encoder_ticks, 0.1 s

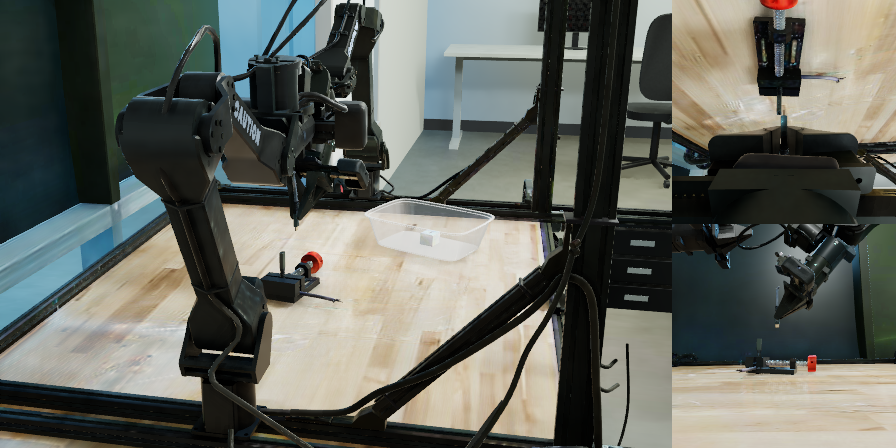R joints -2 104 72 -18 5 5, 478 -35 126, 65 -11 -75, 17 99 0, 6. Camera 1664 246 489, -94 -17 -30, -18 98 0
2020,3230,2870,1847,2103,2108,6

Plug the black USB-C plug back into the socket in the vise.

2005,3269,2921,1837,2093,2084,0
